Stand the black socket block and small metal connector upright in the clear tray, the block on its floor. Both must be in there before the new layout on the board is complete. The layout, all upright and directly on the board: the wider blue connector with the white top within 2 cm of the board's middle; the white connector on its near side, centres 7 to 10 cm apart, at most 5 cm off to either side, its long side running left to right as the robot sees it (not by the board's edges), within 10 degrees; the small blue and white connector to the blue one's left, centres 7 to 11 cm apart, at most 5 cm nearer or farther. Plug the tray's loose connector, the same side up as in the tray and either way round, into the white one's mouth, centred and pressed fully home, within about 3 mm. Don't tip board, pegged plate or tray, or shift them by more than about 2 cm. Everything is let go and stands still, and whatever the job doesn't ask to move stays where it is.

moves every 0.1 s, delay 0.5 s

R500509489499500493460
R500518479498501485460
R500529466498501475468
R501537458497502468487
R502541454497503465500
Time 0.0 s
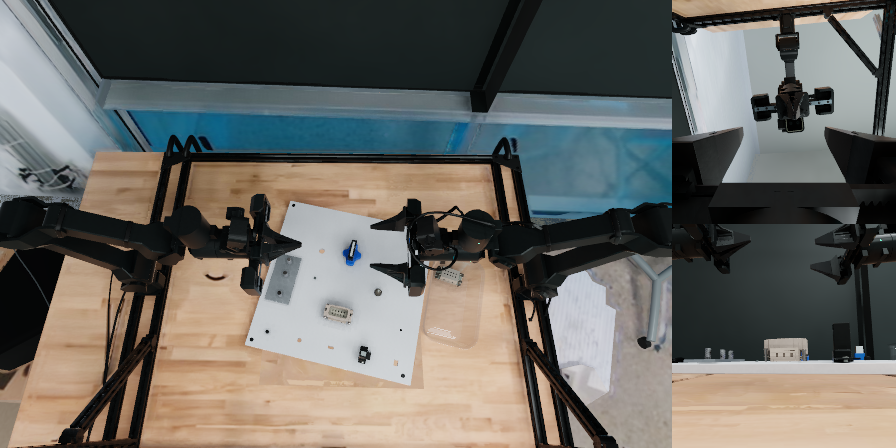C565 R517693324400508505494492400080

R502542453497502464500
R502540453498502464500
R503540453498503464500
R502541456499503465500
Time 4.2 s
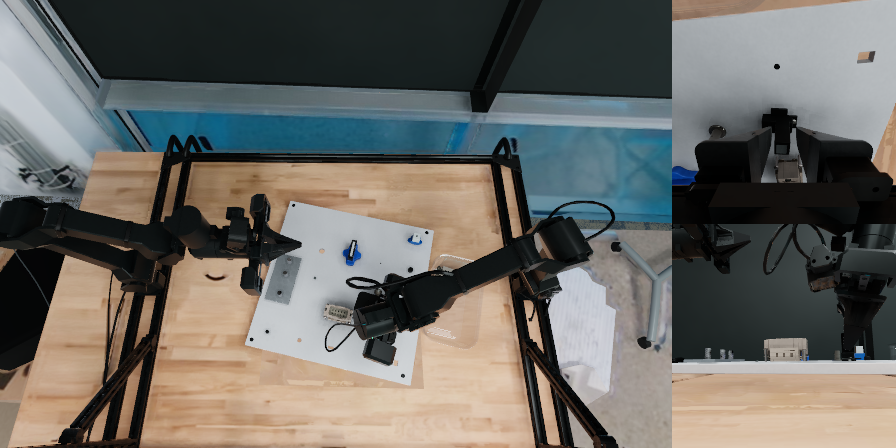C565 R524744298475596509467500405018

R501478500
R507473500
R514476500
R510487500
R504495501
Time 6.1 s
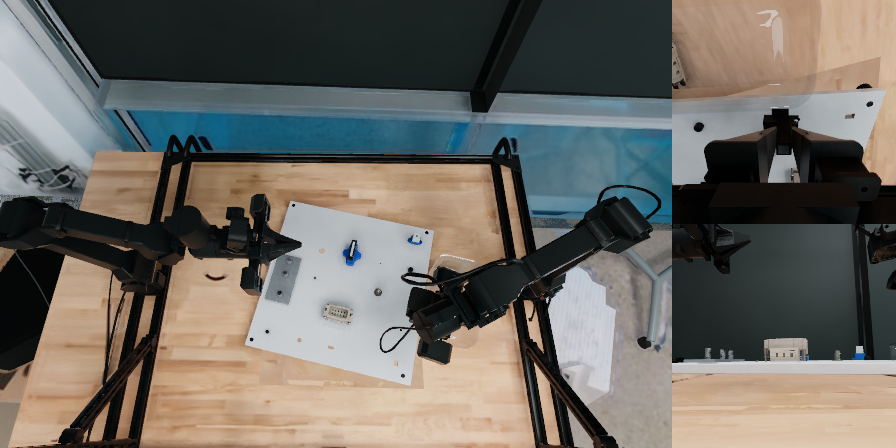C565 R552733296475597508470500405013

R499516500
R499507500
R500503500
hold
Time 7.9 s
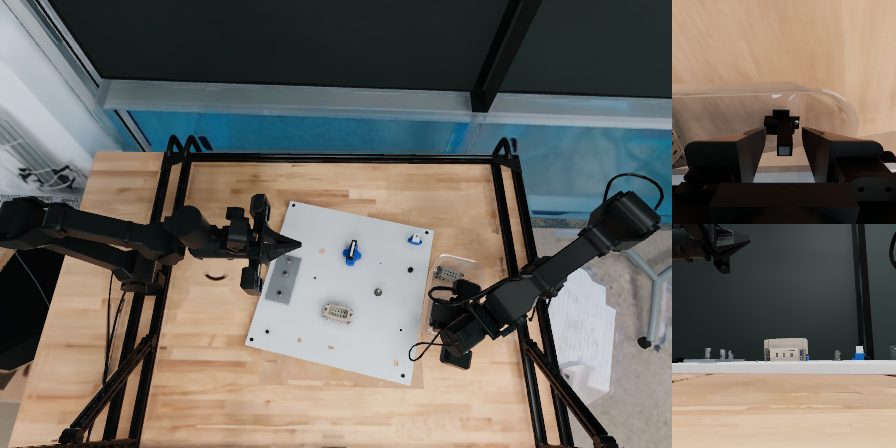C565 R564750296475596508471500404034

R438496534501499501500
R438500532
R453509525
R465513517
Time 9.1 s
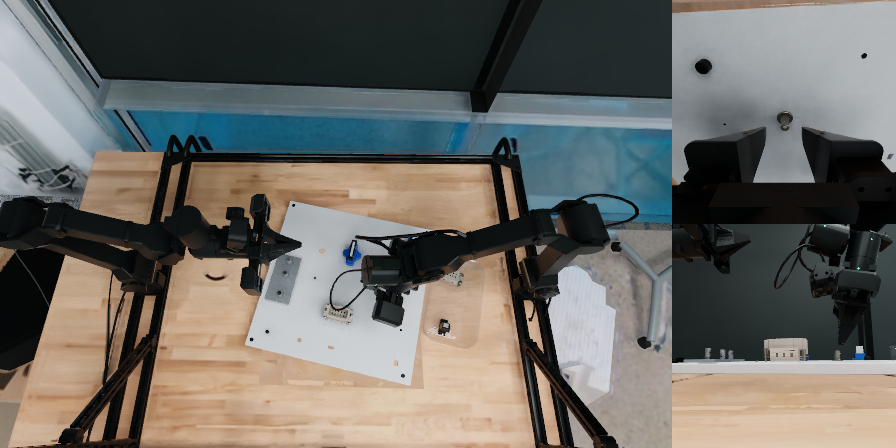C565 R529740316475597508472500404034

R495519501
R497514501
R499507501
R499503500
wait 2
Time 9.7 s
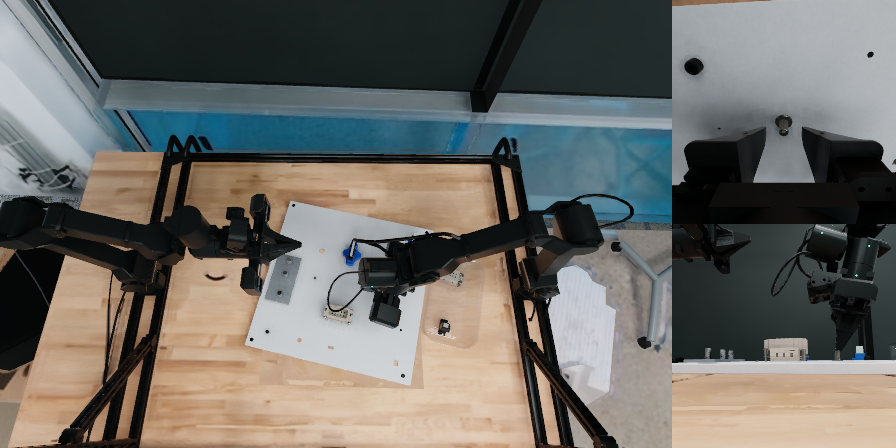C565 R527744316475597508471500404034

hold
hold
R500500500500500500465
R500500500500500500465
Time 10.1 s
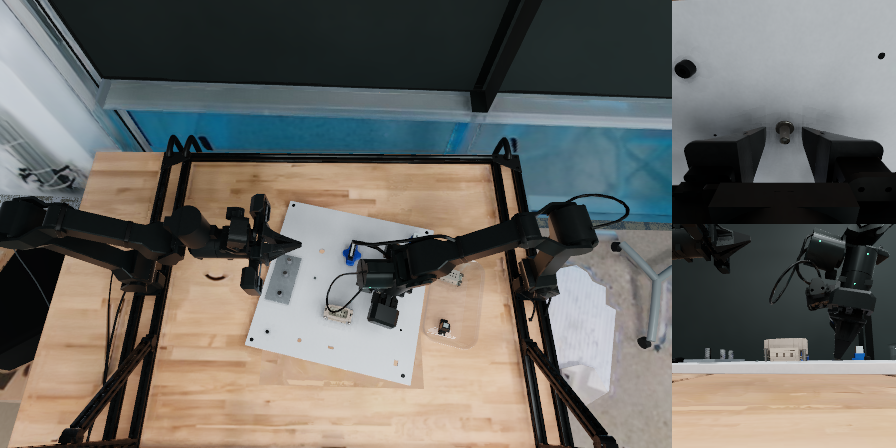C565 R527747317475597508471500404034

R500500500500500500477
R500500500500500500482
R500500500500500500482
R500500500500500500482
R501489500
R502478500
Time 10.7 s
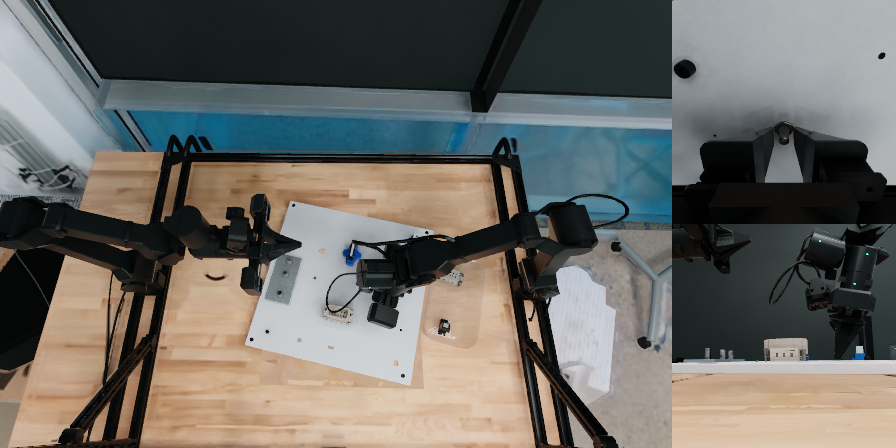C565 R527747317475597508471500404018

R508474499
R514476498
R511487499
R504496500
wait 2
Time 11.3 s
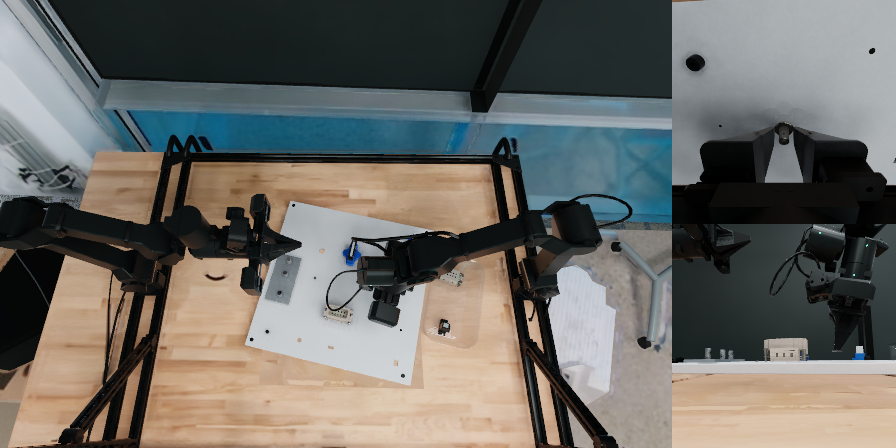C565 R527742317475597508471500404018

R514497500
R528493499
R546495496
R558498494
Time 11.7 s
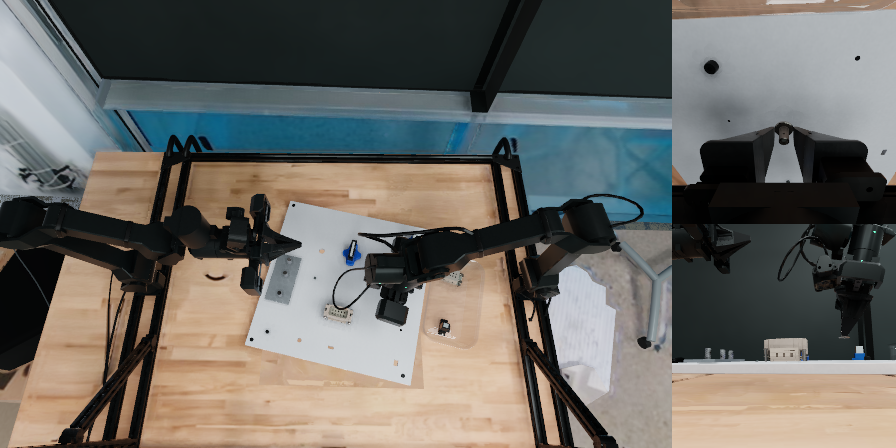C565 R530737316475597507472500404018

R564505494
R563509494
R549523496
R535534497
R518538498
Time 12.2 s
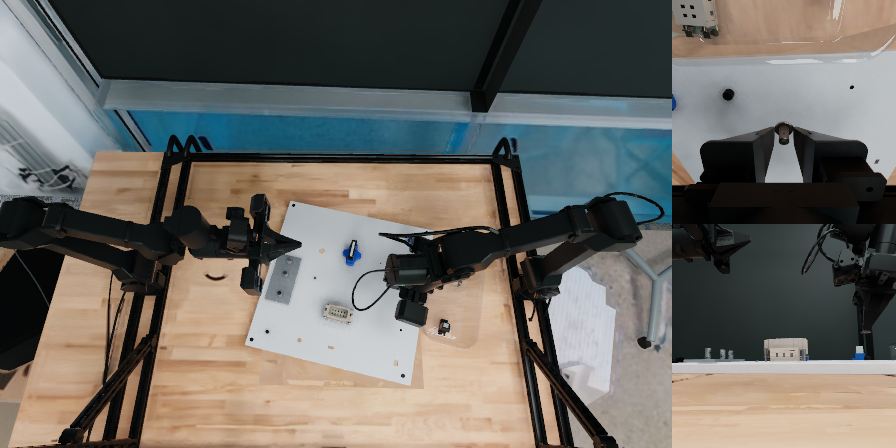C565 R543735315475596508472500404018

R506537499
R500526500
R500517500
R499507500
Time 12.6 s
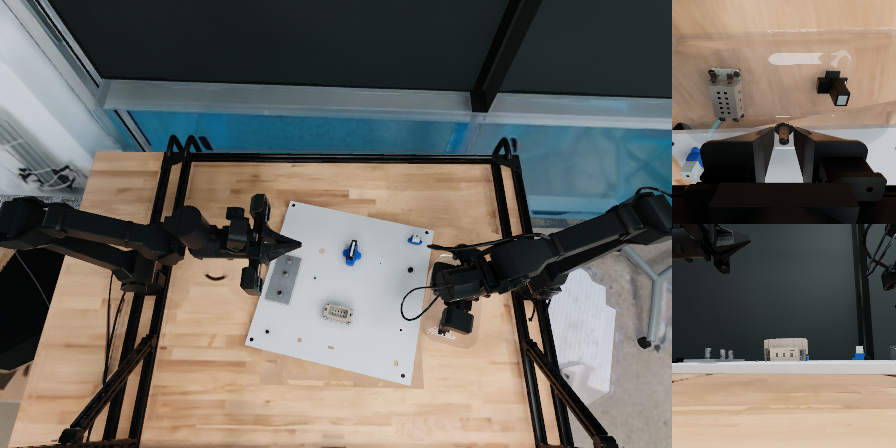C565 R565740312475596508472501404018

R500503500
hold
hold
R501501500500500499536
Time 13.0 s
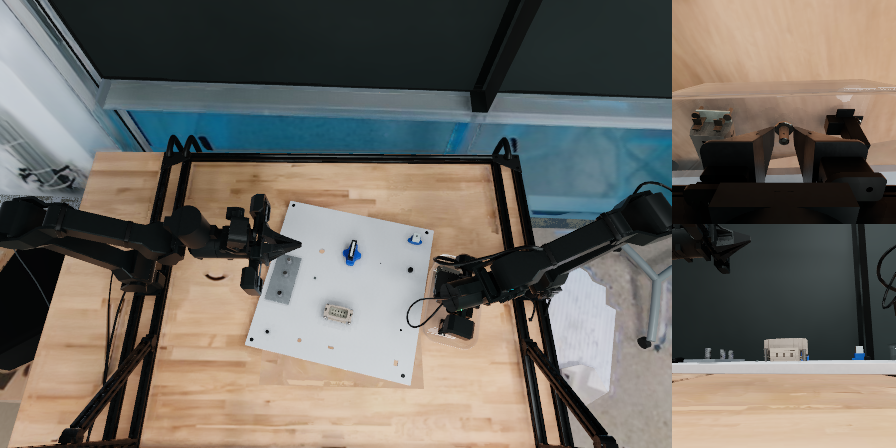C565 R568752311474596508471500404018

R501501500500500499536
R501500500500500499531
R500499500499500500511
hold
hold
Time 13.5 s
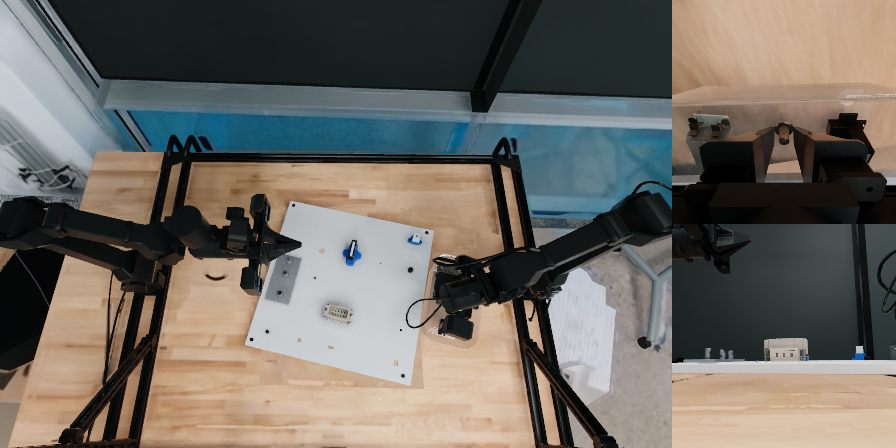C565 R568753311474596508471500404020

hold
hold
R500486500
R500471500
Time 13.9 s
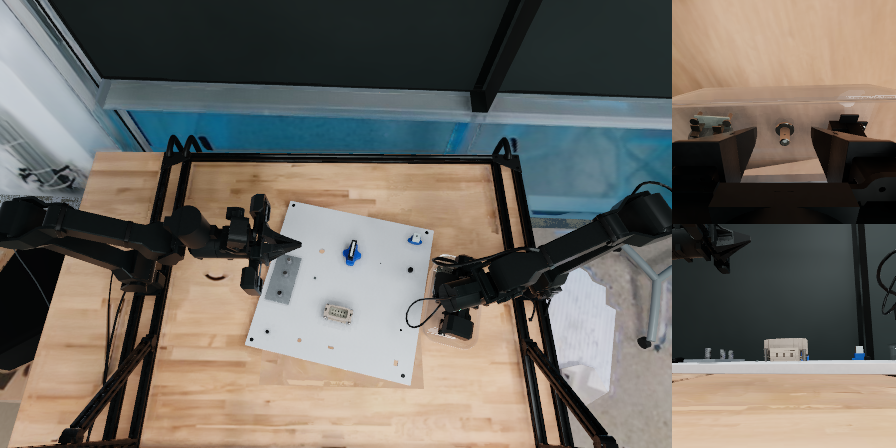C565 R568754312475597508471500404053

R488456498
R478451496
R458459492500499501500
R446472490
R437486488
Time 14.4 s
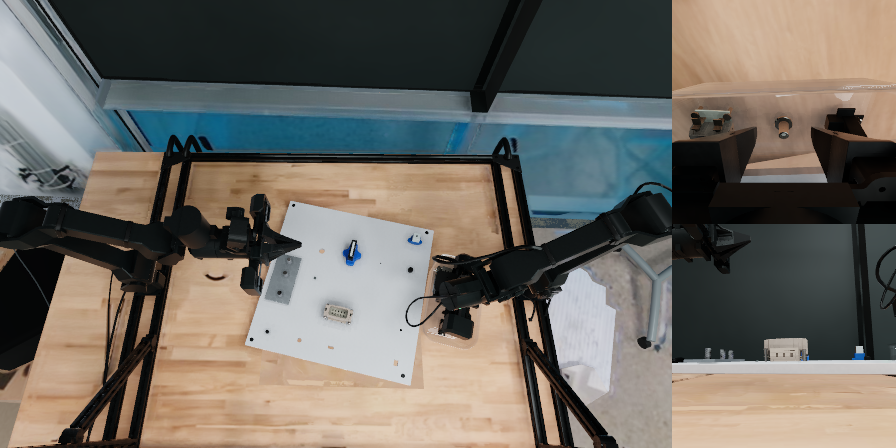C565 R567750311475596507471500404053

R434493487500499500500
R434498488
R434497488500499501500
R435499488
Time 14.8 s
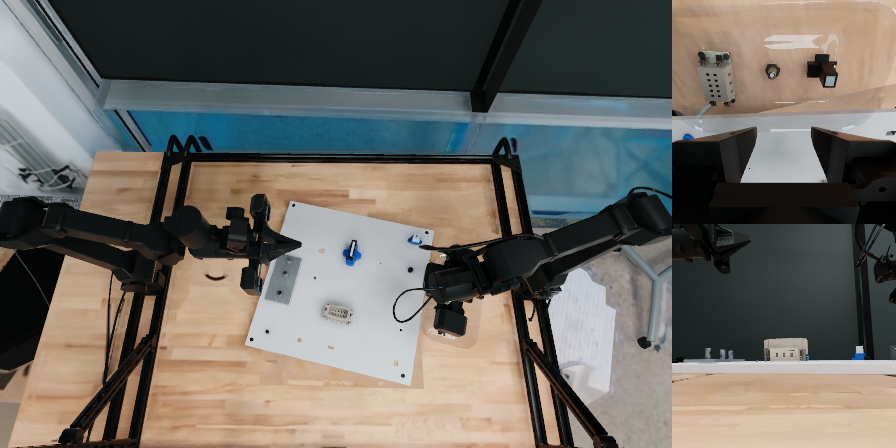C565 R556734310475597507472500404053

R437502489500499501500
R451508492
R464512495
R483509498
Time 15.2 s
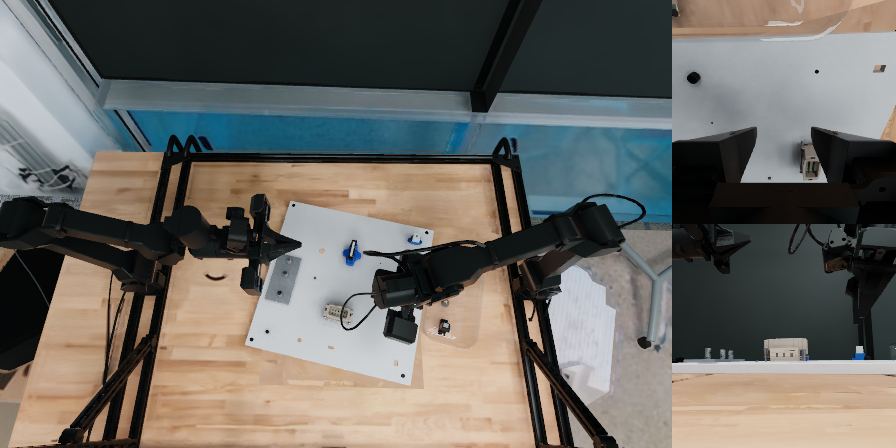C565 R529732306475597507473500404053

R494503499
hold
hold
R496513500
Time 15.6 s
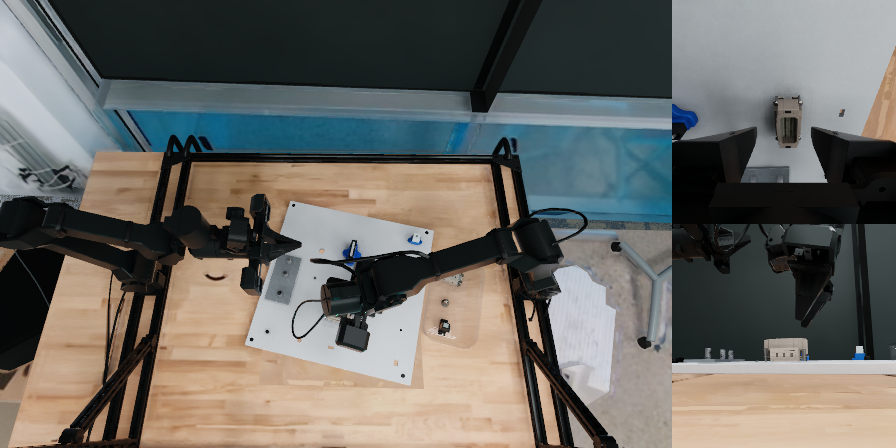C565 R507735303474596507474500403053

R492524501
R493525502
R495519501
R497509500
R499503500
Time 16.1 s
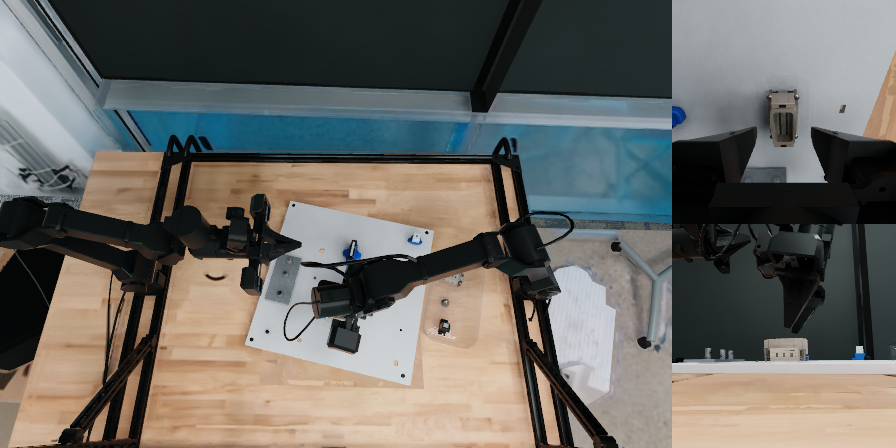C565 R504737302475596507474500403053

hold
hold
hold
hold
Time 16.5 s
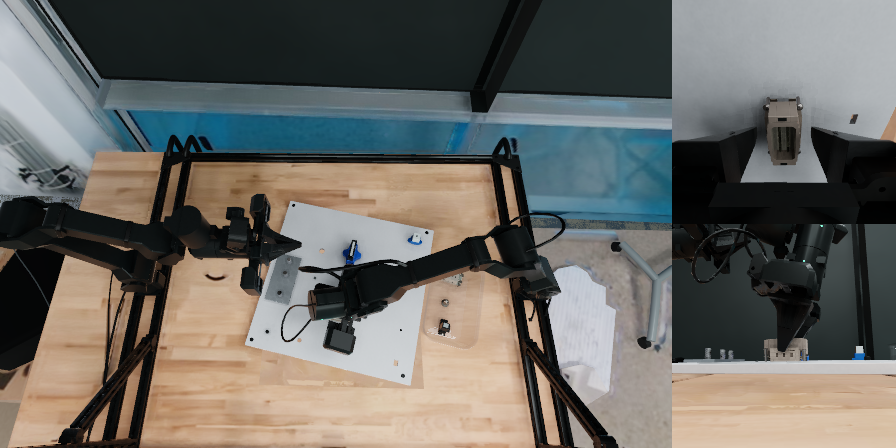C565 R502745303475596507474500403053

R500500500500500500460
R500500500500500500460
R500500500500500500460
R500500500500500500467
R500500500500500500467
R500500500500500500467
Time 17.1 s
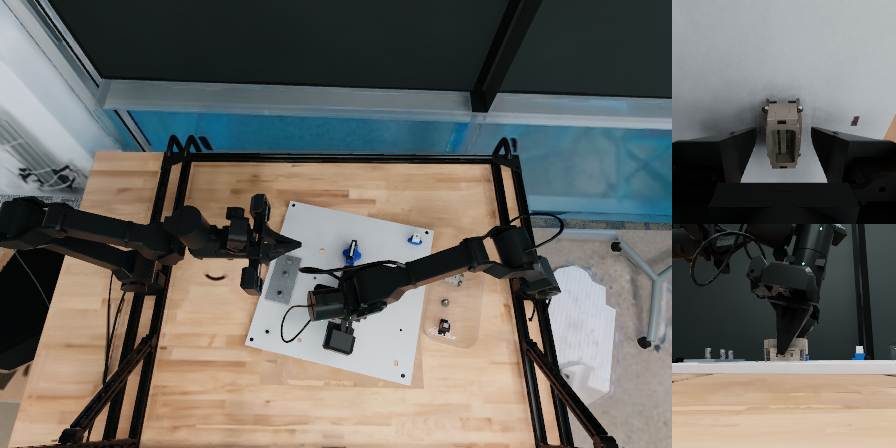C565 R502746303475597507474500403047

R500489500
R501478501
R506474504
R511475507
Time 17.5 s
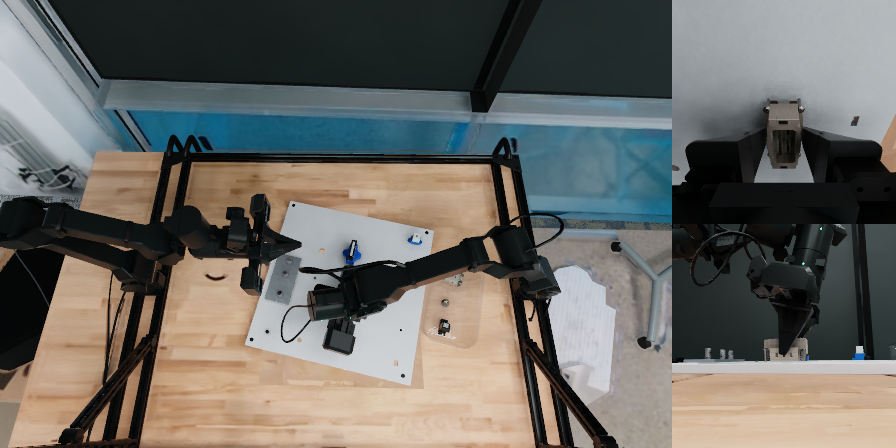C565 R502746303475597507474500403033

R509487506
R503496502
hold
hold
hold
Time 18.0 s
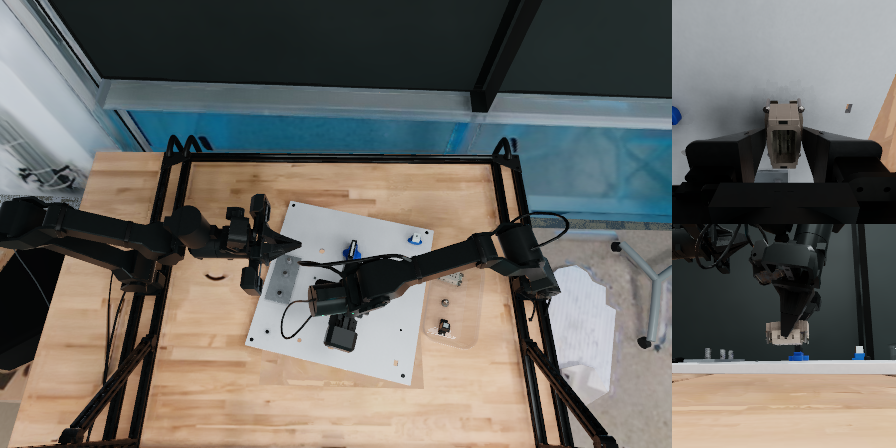C565 R504738304475597507474500403033

hold
R505500503500507499490
R510501506499514498490
R515503510497524497490
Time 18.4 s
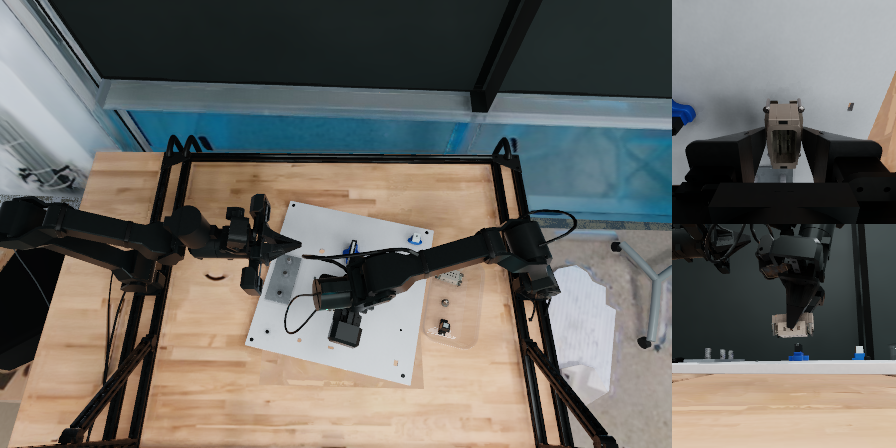C565 R505736305475597507474500403033

R518503512497531496490
R520504514498534497490
R520503513498534498490
R520504513499535498490
R520504514499535498490
R520505514501535500490
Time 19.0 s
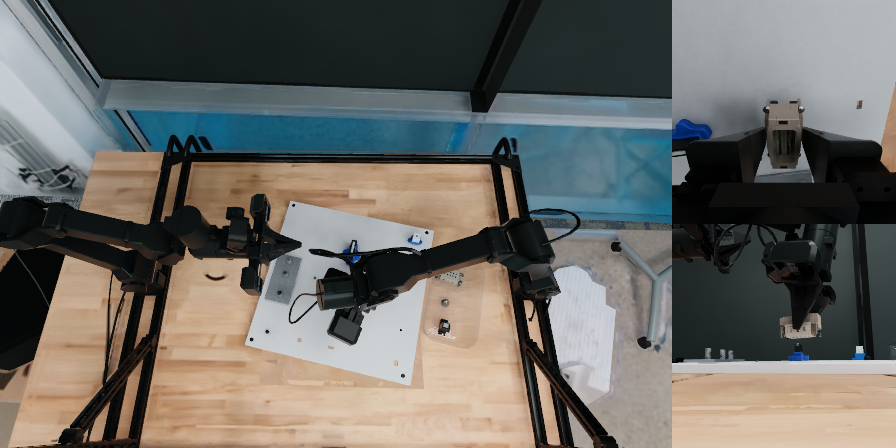C565 R509736307479597510453499412033

R520506513501535500490
R518506513502533501490
R517507512502531501490
R514512510502521501490
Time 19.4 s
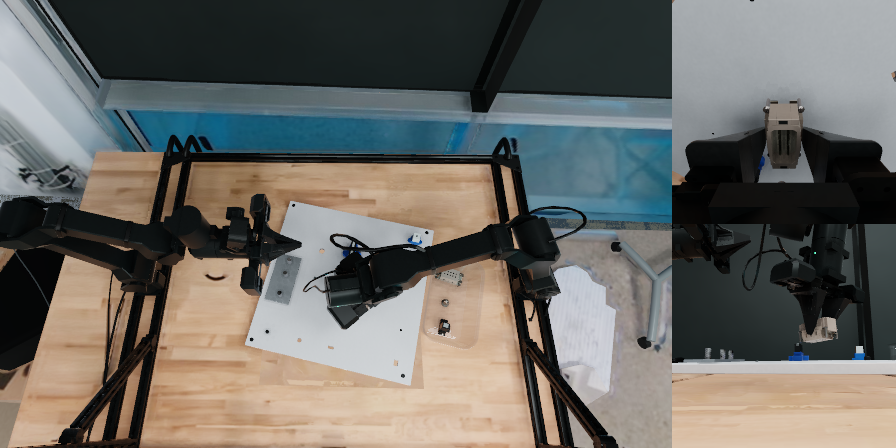C565 R518737312489598517417500444033

R511517508502512500490
R505516504501505500490
R500513501
R500507500
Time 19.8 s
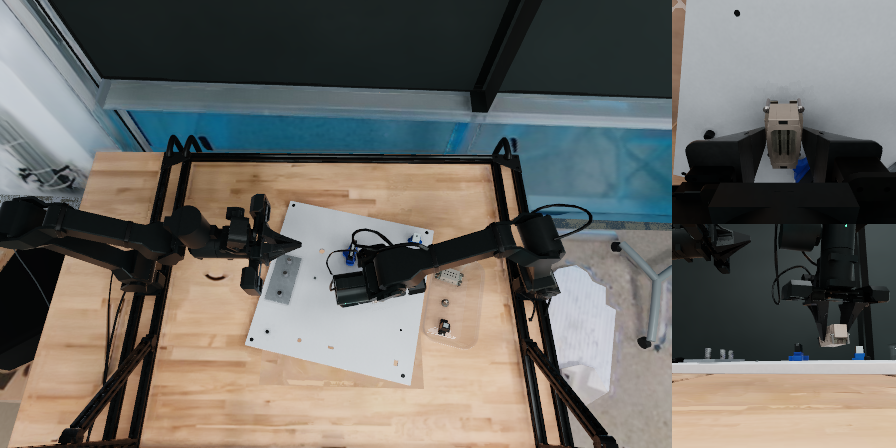C565 R525739316498597523401501487033

R501503500
hold
hold
R500501501500500500531
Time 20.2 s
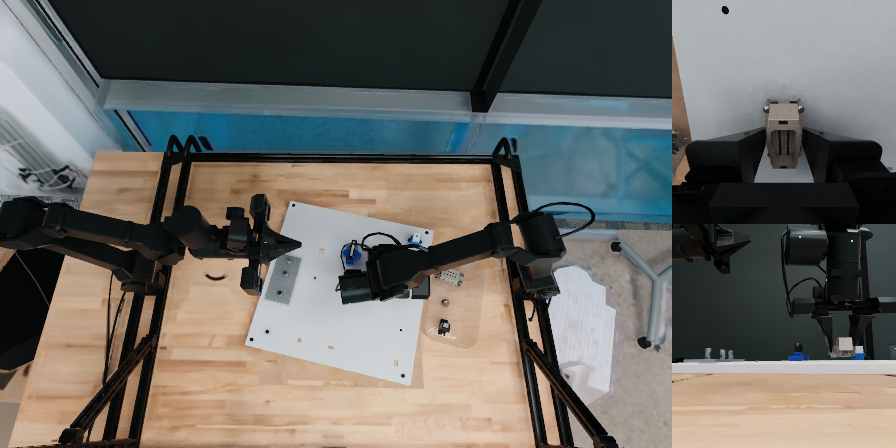C565 R529744318501597526400500504033

R501501500500499500531
R501500500500500499527
R500499500500500500508
hold
hold
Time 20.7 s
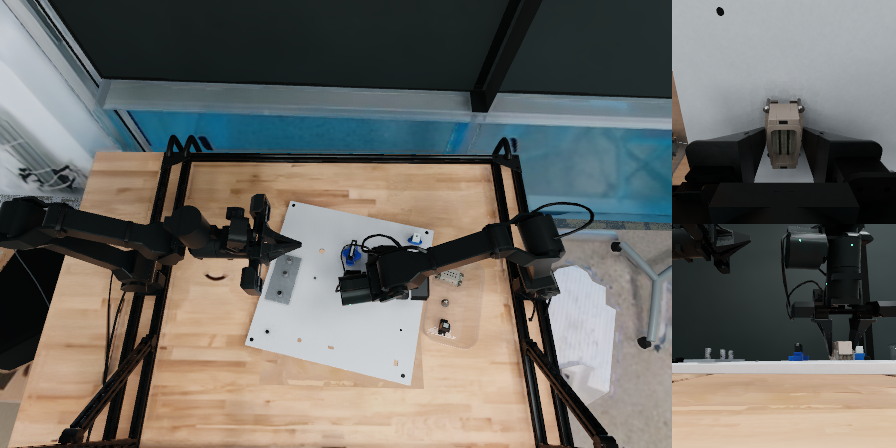C565 R529746318500597526400499504034

hold
R500485500
R500469500500499500500
R497466504500485502500
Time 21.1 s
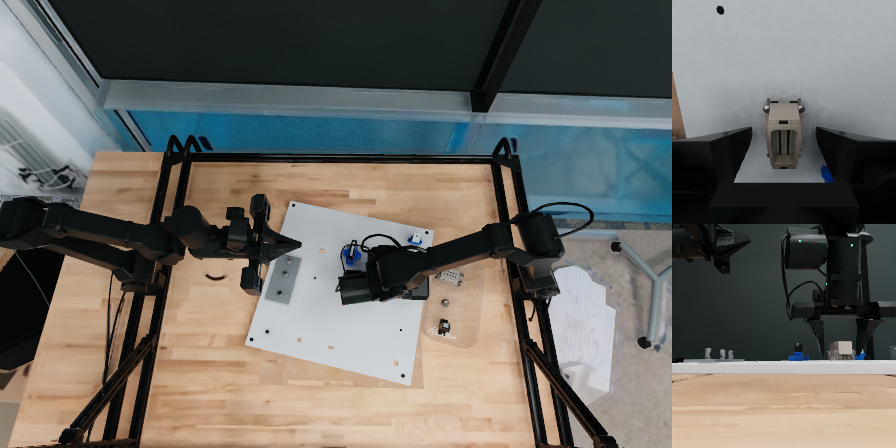C565 R529746318501597526400500503062

R496473509499471504500
R491482515501464505500
R489487518502464505500
R487493521504465506500
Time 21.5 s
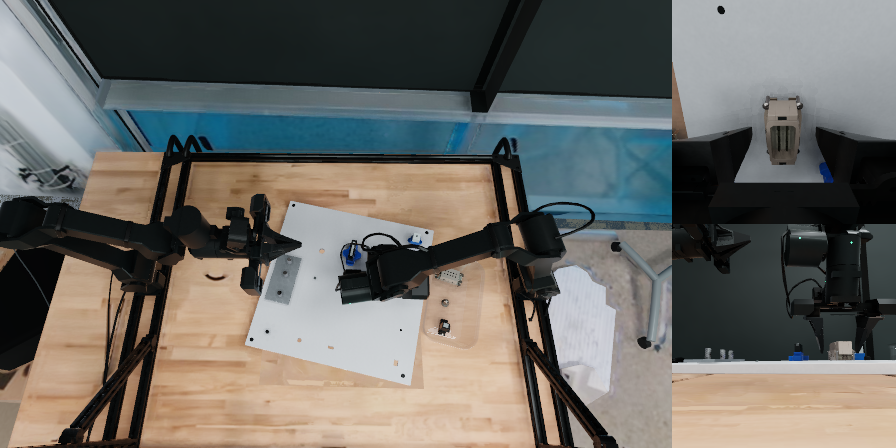C565 R528742318500597526400499503062

R487496522505464506500
R486499522507465507500
R485500523509465508500
R485503521511466508500
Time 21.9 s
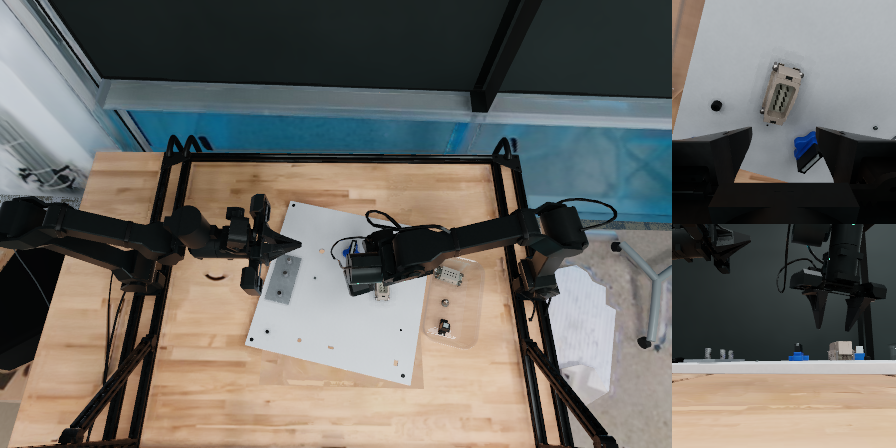C565 R527732323487596523406495466062

R484504520512466508500
R487508514510473506500
R489510508509480505500
R494506502504490503500
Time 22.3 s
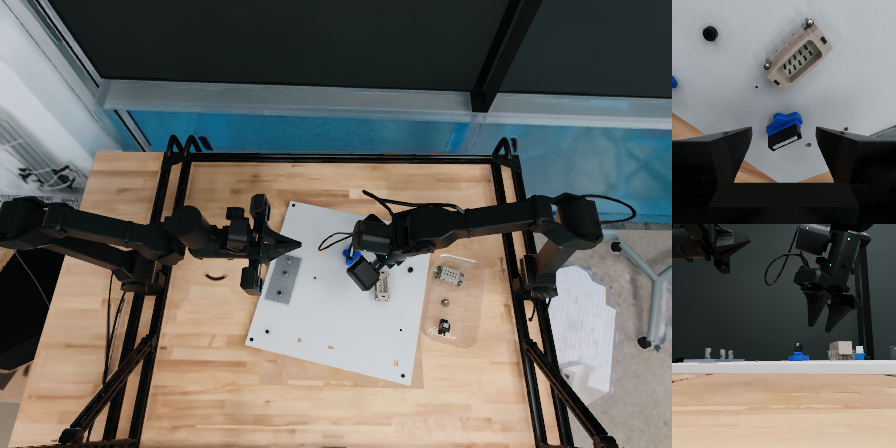C565 R522731332469593517434492425062

R498502501501497501500
hold
hold
hold
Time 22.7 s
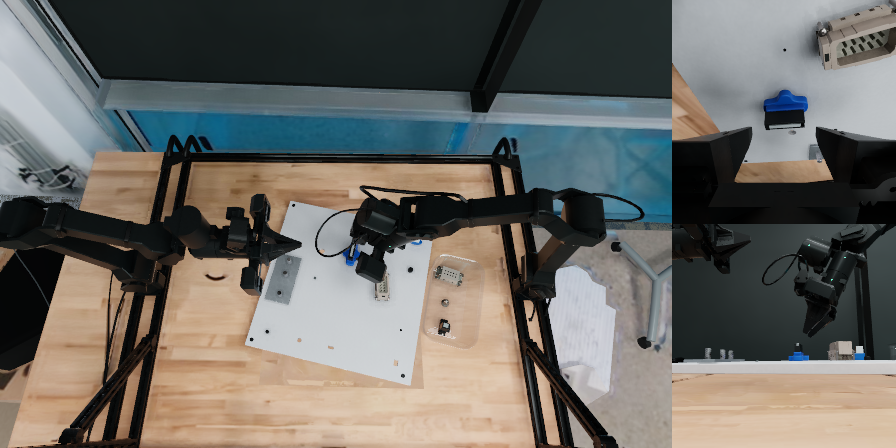C565 R516734340454588513471499404062

R494510502
R487519503
R488519502
R492514501
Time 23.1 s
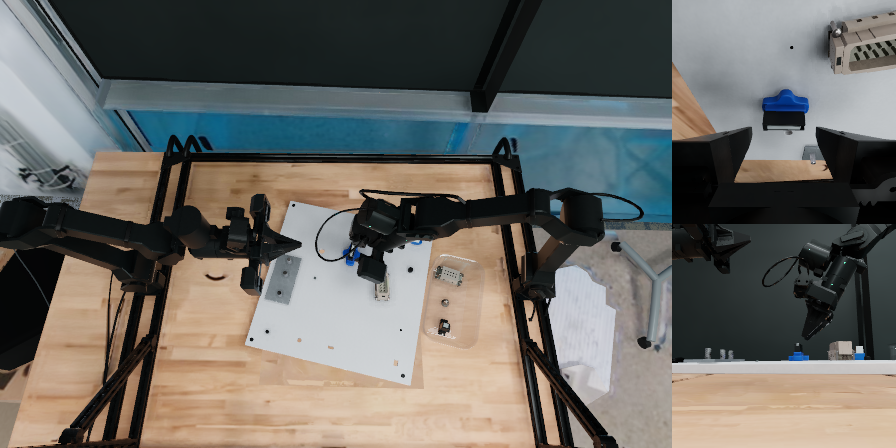C565 R515735340452587512477501403062

R496507500
R498502500
hold
hold
hold
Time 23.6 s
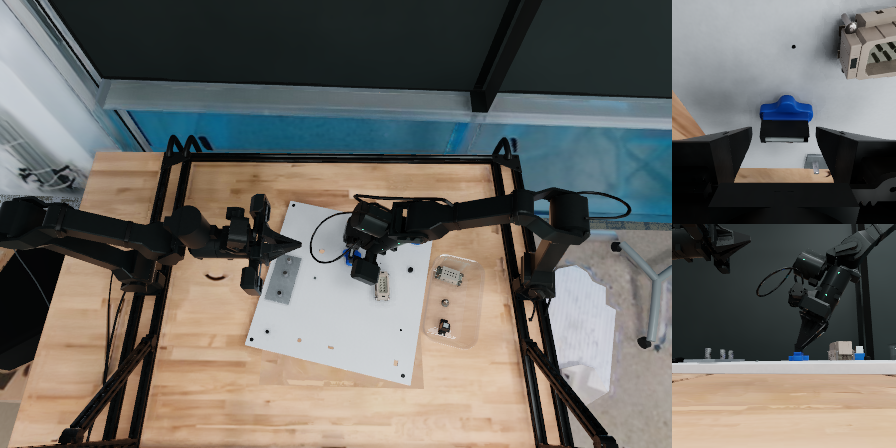C565 R512741341452587512476501403062

hold
R500500501500500500460
R500500500500500500460
R500500500500500500460
R500500500500500500460
R500500500500500500460
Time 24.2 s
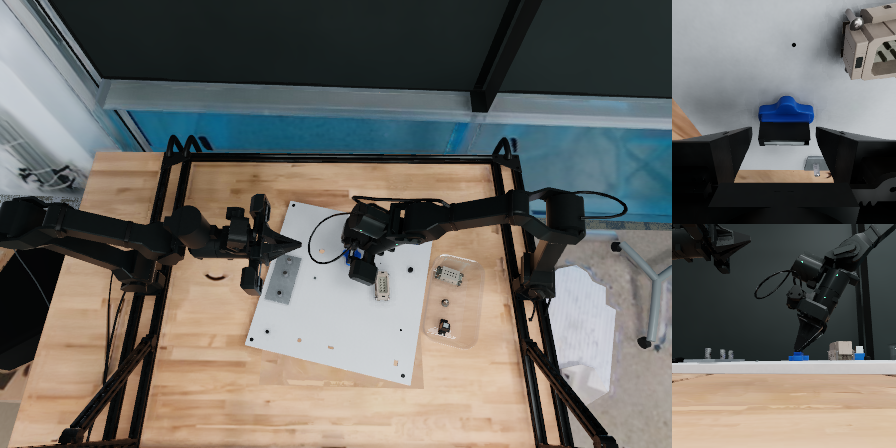C565 R511742341452587513476501403062

R500500500500500500460
R500489499
R501478499
R500474493
